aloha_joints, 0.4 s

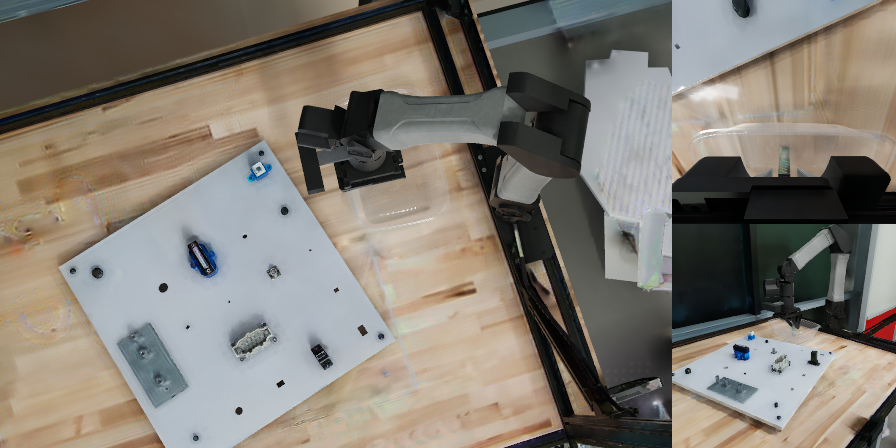R joints -28 89 53 -56 0 -24, 167 -112 50, -3 2 -100, -8 -100 -1, 36. Camera 358 212 1451, -5 -18 -98, -96 29 0
[-0.497, 1.553, 0.925, -0.976, 0.003, -0.420, 0.49]

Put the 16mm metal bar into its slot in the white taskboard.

[-0.491, 1.553, 0.922, -0.953, -0.003, -0.422, 0.49]
